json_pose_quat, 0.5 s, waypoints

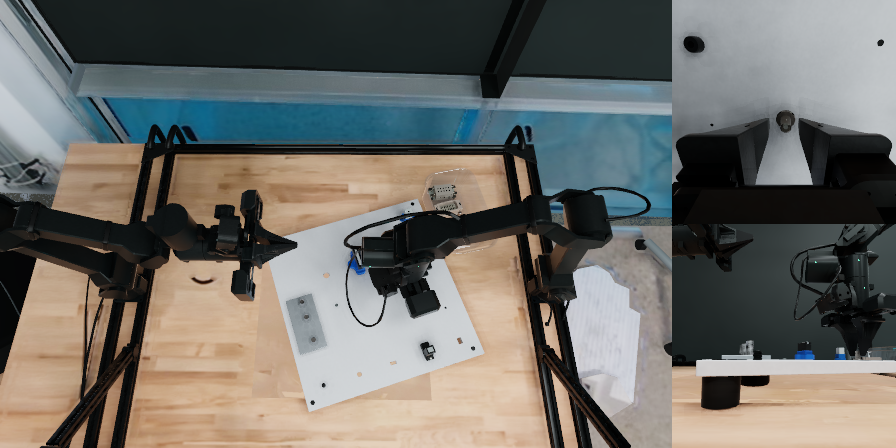R 312 -5 50, 0 -1 -100, -32 95 -1, 26. Camera 460 311 1030, 1 -42 -91, -100 -1 0
{"arm": {"position": [0.312, -0.005, 0.050], "rotation": [0.003, 0.160, -0.987, 0.004], "gripper": 0.026}}

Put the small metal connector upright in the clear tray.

{"arm": {"position": [0.309, -0.008, 0.074], "rotation": [0.004, 0.159, -0.987, 0.003], "gripper": 0.000}}
